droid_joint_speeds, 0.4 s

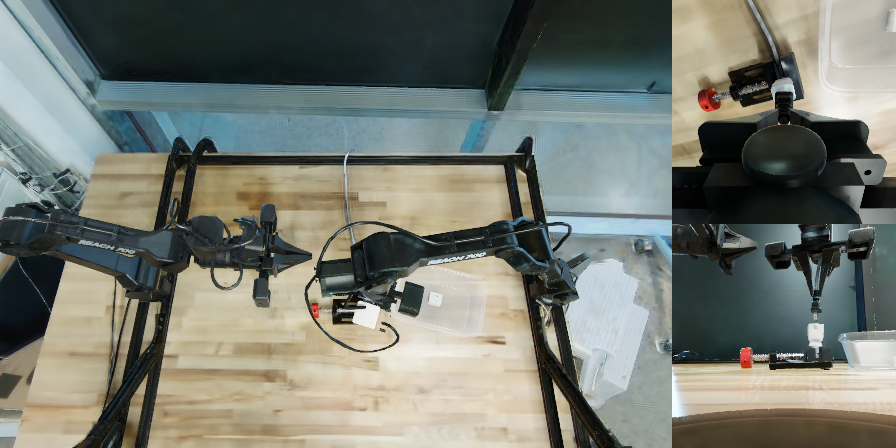R joints 7 123 116 -82 1 -66, 415 50 141, 3 -1 -100, -96 28 -3, 10. Camera 467 295 1034, 2 -42 -91, -100 -2 -2

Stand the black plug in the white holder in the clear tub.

[0.00, -0.01, -0.01, 0.01, 0.00, -1.91, 1.00]
